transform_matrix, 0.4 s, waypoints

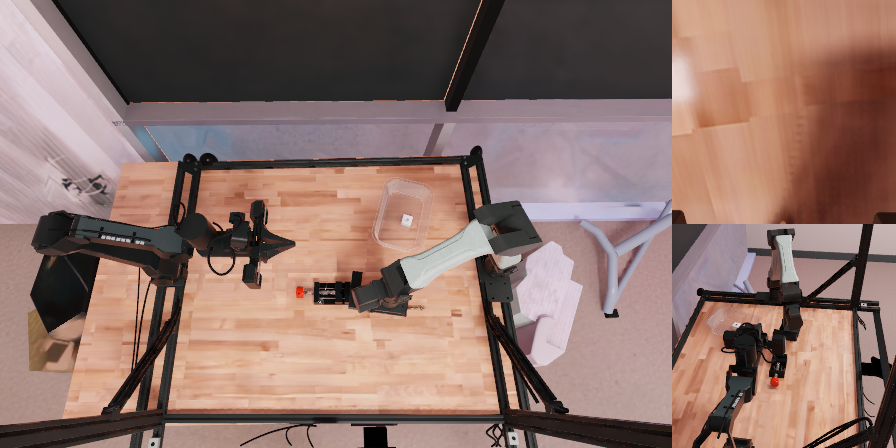R 269 106 15, 0 0 -100, -14 -99 0, 28. Camera 452 314 1067, -1 -39 -92, -100 1 0
matrix: 0.990 -0.144 0.000 0.269 -0.144 -0.990 0.002 0.106 0.000 -0.002 -1.000 0.015; gripper: 0.028

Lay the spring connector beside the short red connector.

matrix: 0.990 -0.144 -0.010 0.263 -0.144 -0.990 0.001 0.104 -0.009 0.001 -1.000 0.055; gripper: 0.026
